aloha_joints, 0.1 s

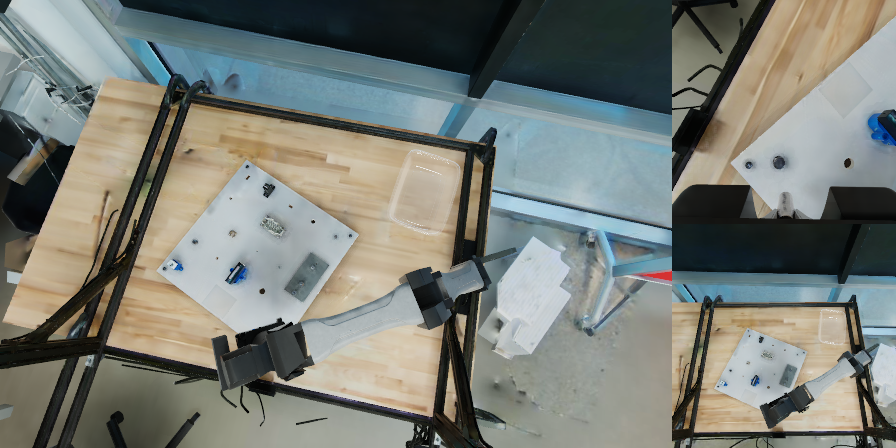R joints 32 132 129 -64 12 3, 441 237 118, 44 4 -90, 41 -90 16, 13. Camera 313 166 945, 5 -24 -97, -98 -21 0
[0.558, 2.301, 2.258, -1.115, 0.202, 0.048, 0.18]

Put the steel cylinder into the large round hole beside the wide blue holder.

[0.499, 2.353, 2.387, -1.177, 0.250, 0.013, 0.00]
